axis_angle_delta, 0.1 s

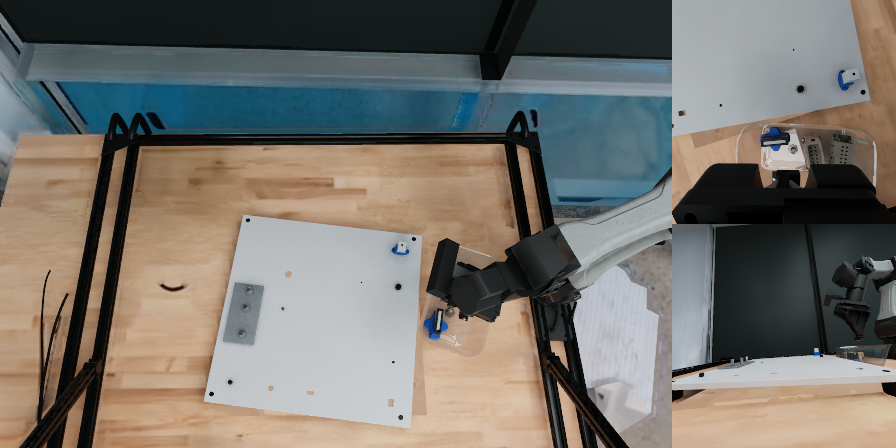R 190 62 112, 35 -9 -93, -31 -95 -3, 11. Camera 450 313 1056, -2 -41 -91, -100 1 2

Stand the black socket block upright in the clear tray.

position: -1.0 -1.2 -3.3; rotation: -0.60 0.53 -0.59 3.3; gripper: 0.0
